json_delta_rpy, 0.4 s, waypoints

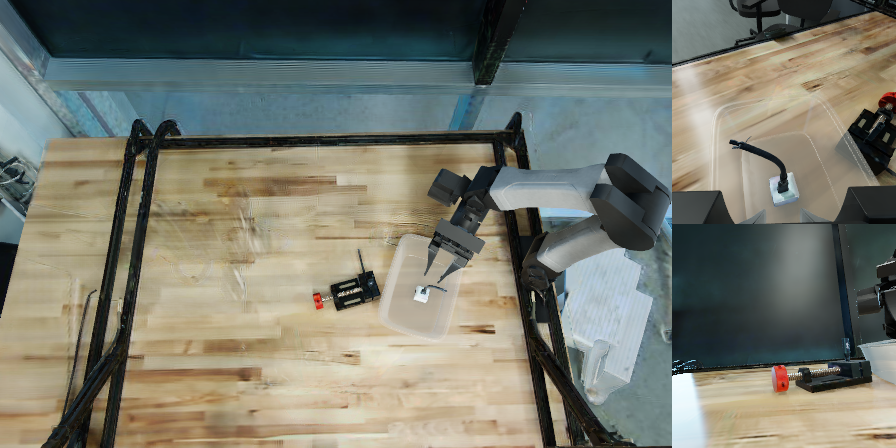R 228 2 54, 47 72 -51, 85 -53 3, 29. Camera 439 329 1065, 0 -40 -91, -100 1 0

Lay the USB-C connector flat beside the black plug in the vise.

{"arm": {"position": {"x": 17.4, "y": 6.7, "z": -11.9}, "rotation": {"roll": 1.6, "pitch": 2.8, "yaw": 5.0}, "grip": 0.40}}
